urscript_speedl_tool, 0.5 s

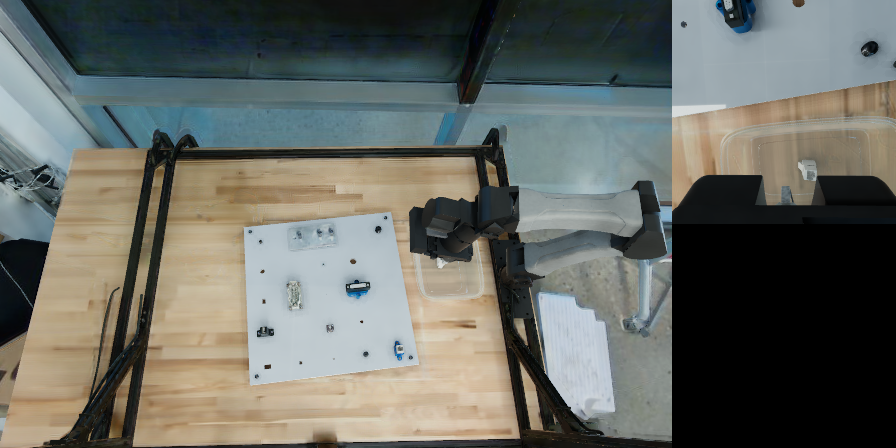R 272 937 318, -25 97 -4, 5 5 100, 7. Camera 1060, 1 92 39, 100 -1 0

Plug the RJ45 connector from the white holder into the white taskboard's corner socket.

speedl(in_tool([0.062, -0.126, 0.026, 0.25, 0.09, -0.10]), a=5)
rq_move(255)
